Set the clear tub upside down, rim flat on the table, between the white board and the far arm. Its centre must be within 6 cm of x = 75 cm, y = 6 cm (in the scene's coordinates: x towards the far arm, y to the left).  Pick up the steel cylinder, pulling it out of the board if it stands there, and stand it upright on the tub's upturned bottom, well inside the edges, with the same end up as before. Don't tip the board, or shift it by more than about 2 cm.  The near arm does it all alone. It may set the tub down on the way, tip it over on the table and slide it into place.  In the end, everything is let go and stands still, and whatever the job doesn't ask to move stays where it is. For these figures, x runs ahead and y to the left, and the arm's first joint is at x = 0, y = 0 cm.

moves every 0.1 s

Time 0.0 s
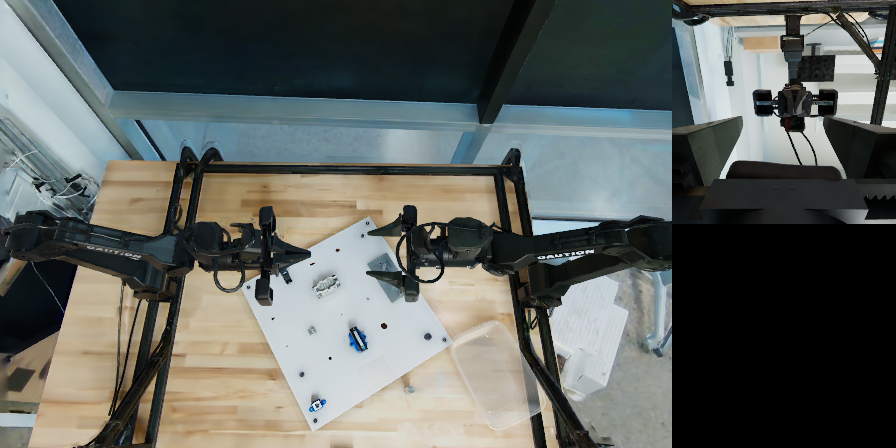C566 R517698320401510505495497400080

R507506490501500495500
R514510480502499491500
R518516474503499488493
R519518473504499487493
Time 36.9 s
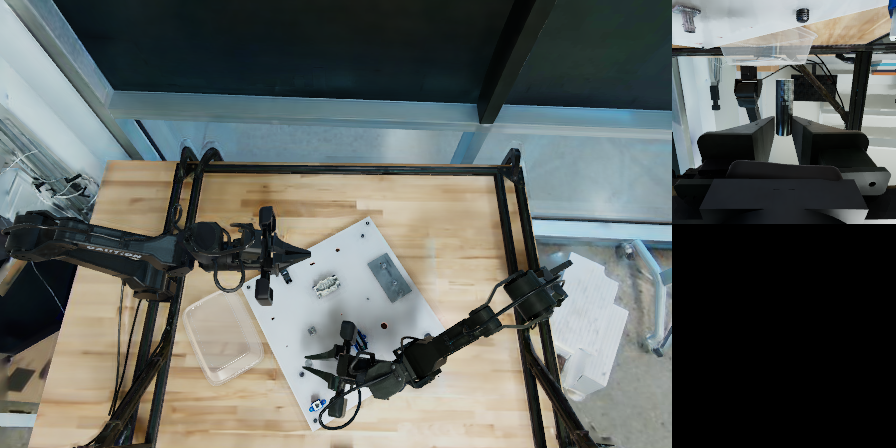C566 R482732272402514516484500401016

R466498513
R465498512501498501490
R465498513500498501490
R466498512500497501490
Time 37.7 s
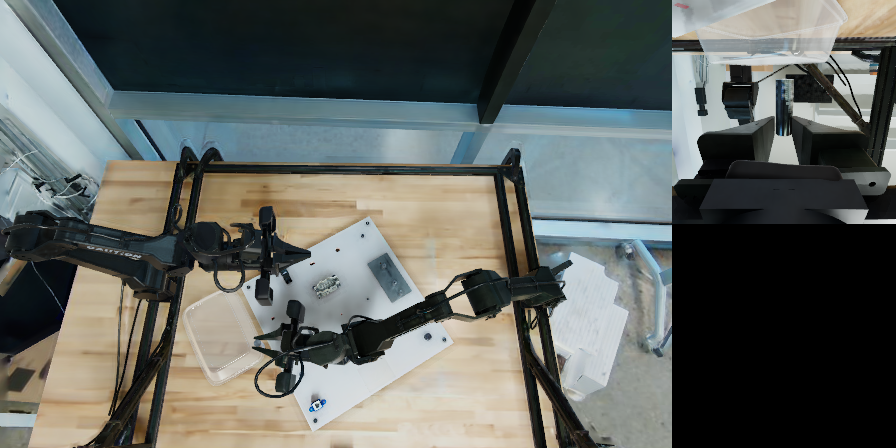C566 R455734282402514510490500401016

R468502510
R479501506
R483501503
R483501502501499500490
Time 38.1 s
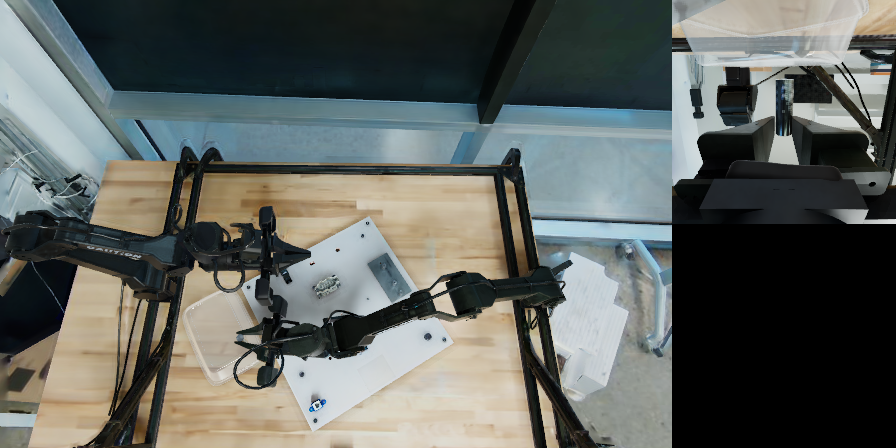C566 R446735285401514509491499400016

R484501502
R487502503
R489501502
R491500501
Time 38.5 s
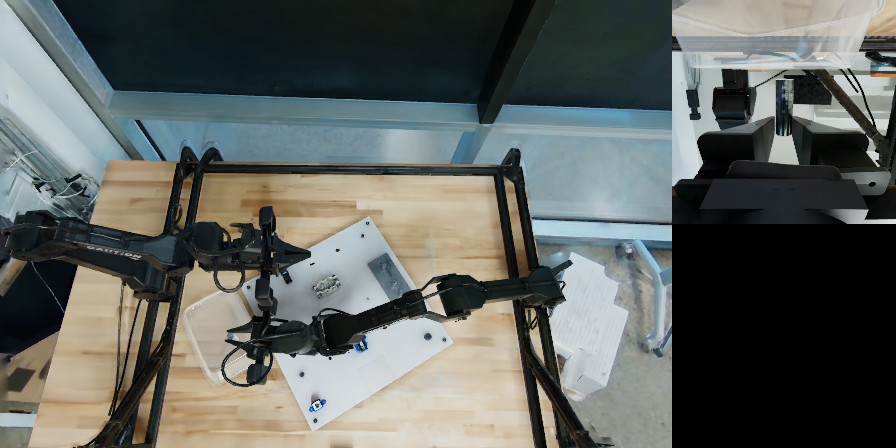C566 R441736286401514509491500400016

R493499502
R494499501
R494500501
R494500501
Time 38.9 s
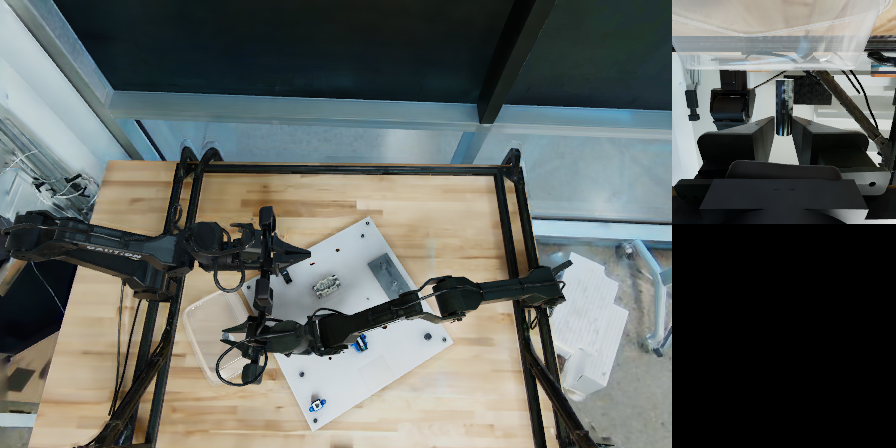C566 R439737286401514508491500400016

R494500501
R497500501
hold
hold
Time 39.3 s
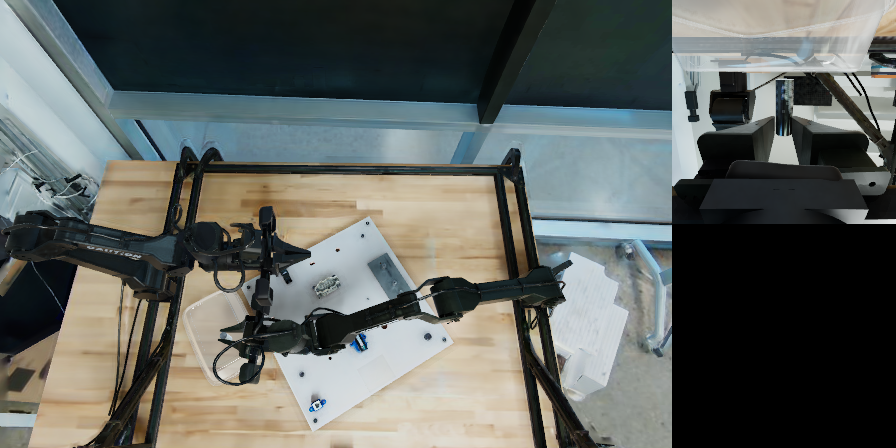C566 R437737287401514509491500400016

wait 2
R500502500
R500504501
R500506500
R500507500
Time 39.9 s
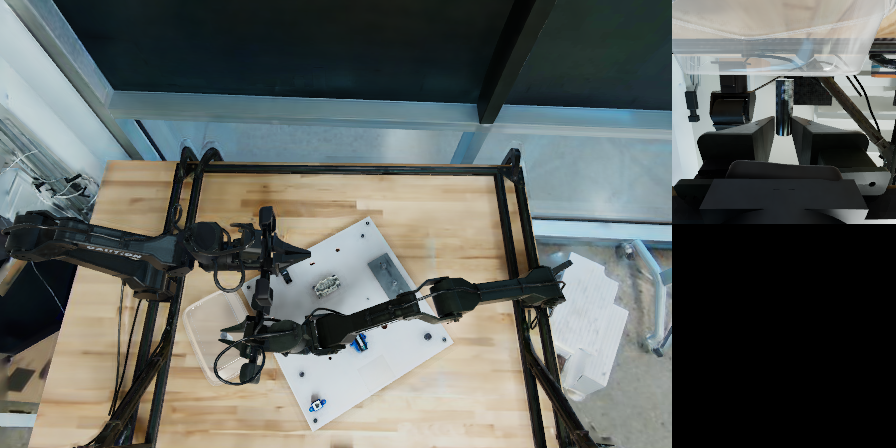C566 R437738287401514509491500400016

R499506500
R499504500
R500504500500500500529
R500502500500500500529
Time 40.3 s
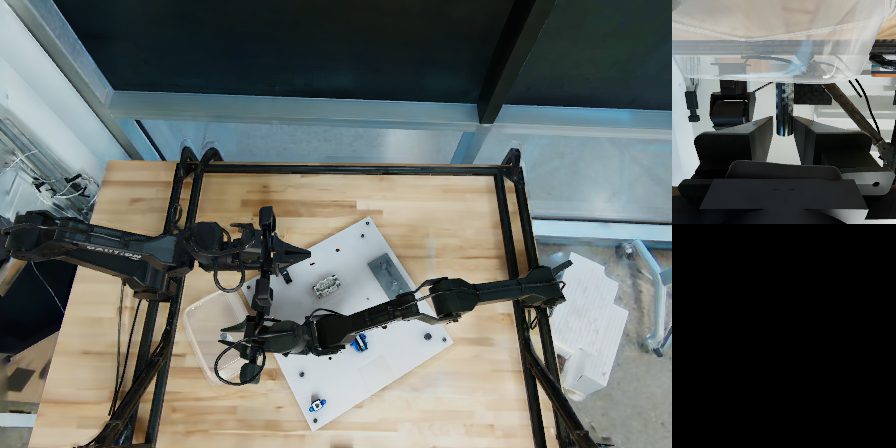C566 R437739287401513508491500400028

R500503500500500499524
R500501500500500500506
hold
hold
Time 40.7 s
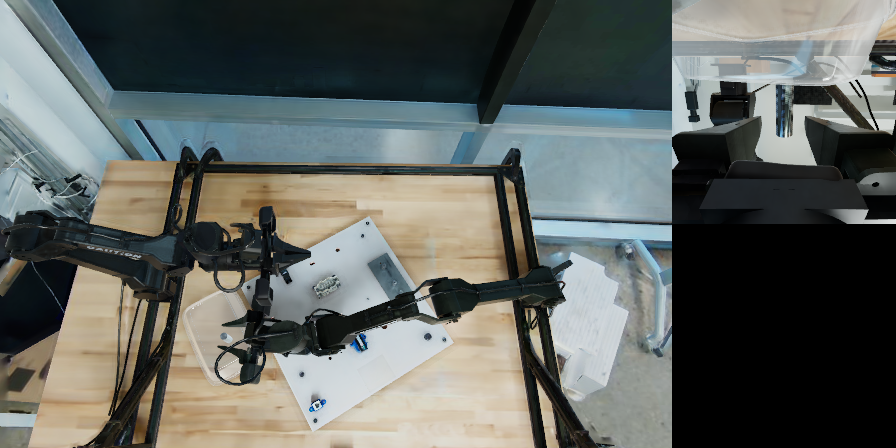C566 R437739287401513508491500400042

hold
R508500499
R516499499
R523493498
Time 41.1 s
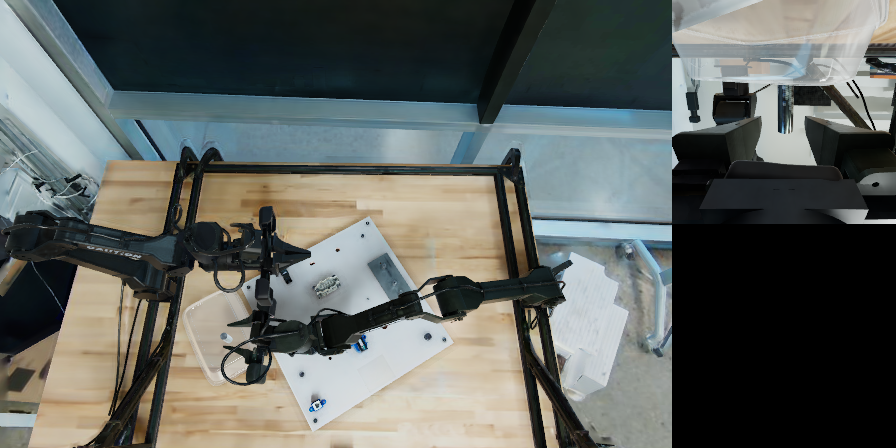C566 R441739286401514508492500400042

R525487496
R523487496
R512493498
R509496498
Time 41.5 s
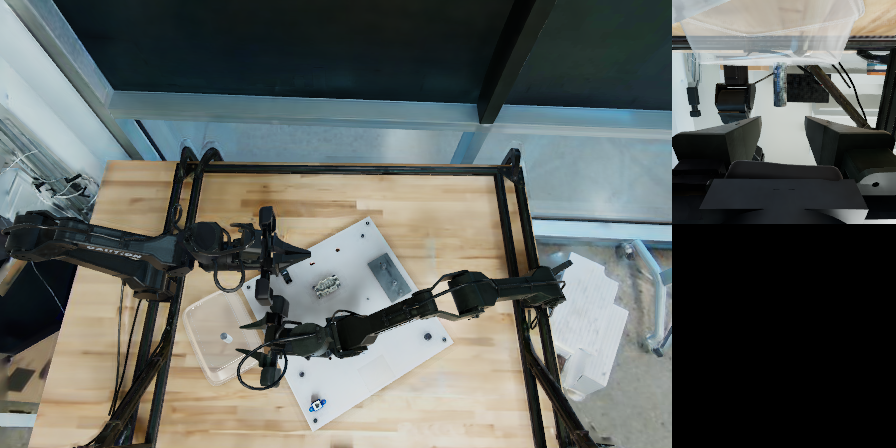C566 R448735285401513508492500400042

R510494497
R511494496
R509493497
R507495497
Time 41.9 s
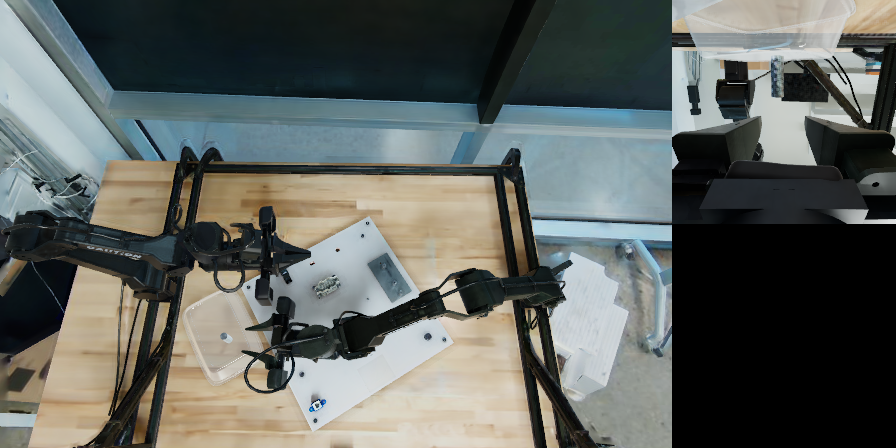C566 R452732283401513508492501400042

R506496498
R505497498499500499500
R505496498
R505496498
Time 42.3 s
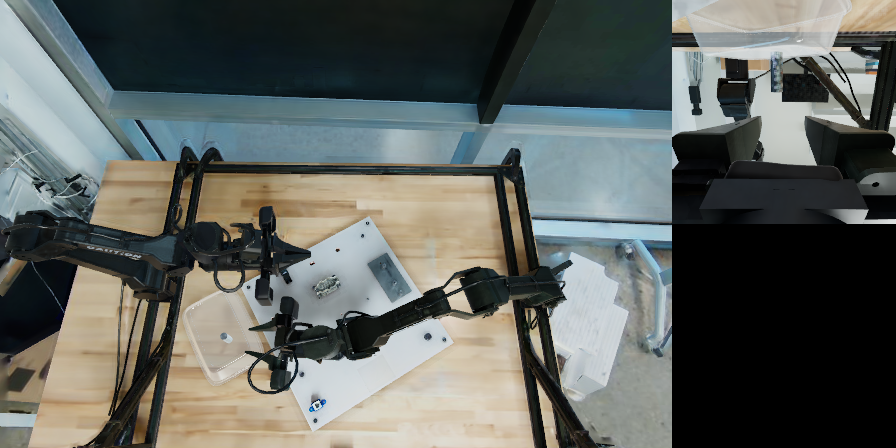C566 R454731283401514508492500400042

R504497499
R502499499
hold
hold
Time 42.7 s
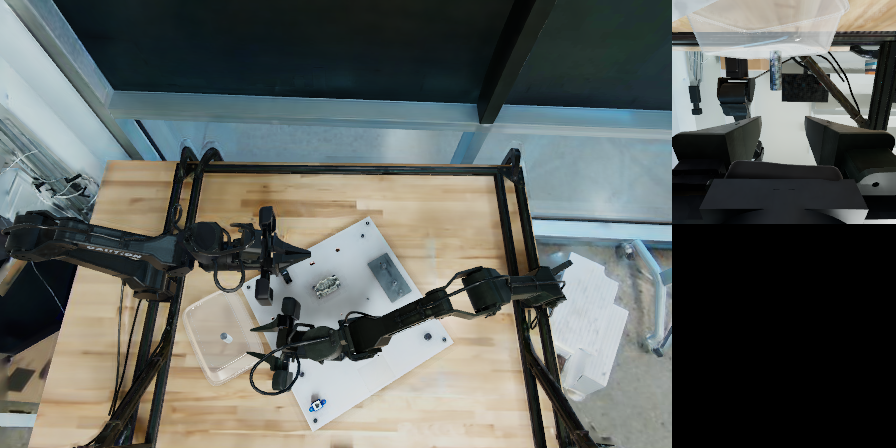C566 R455731282401514508492500400042

hold
hold
hold
hold
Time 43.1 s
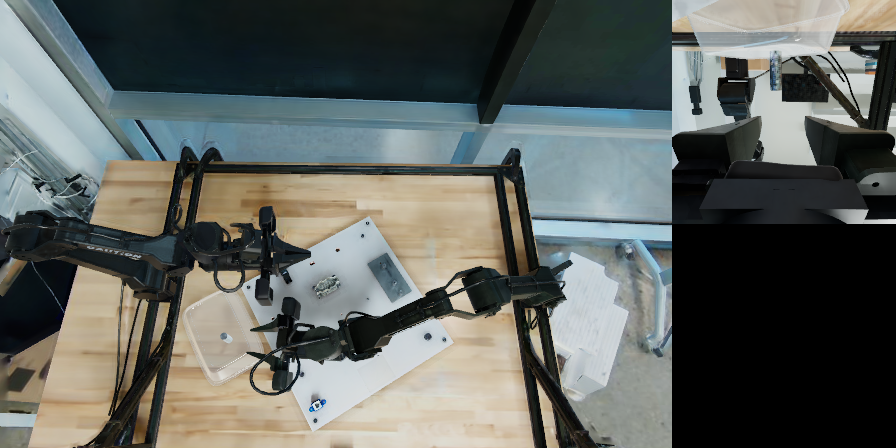C566 R455731282401514508492500400042

hold
hold
hold
hold
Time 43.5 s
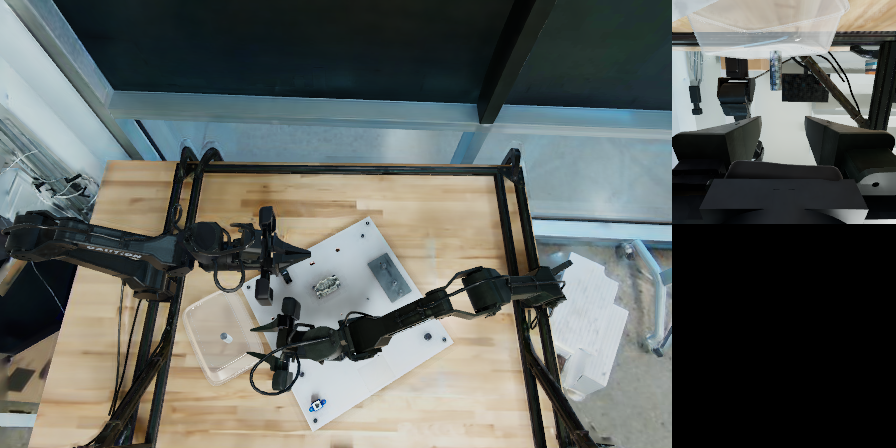C566 R455731282401514508492500400042

hold
hold
hold
hold
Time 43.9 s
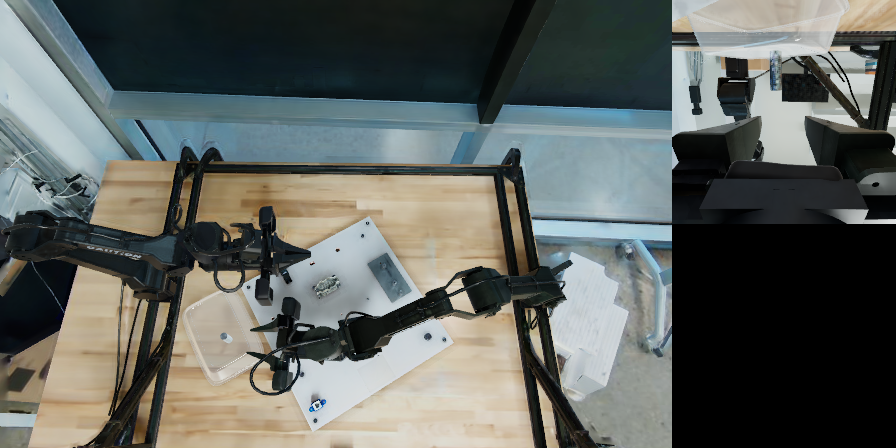C566 R455731282401514508492500400042

done
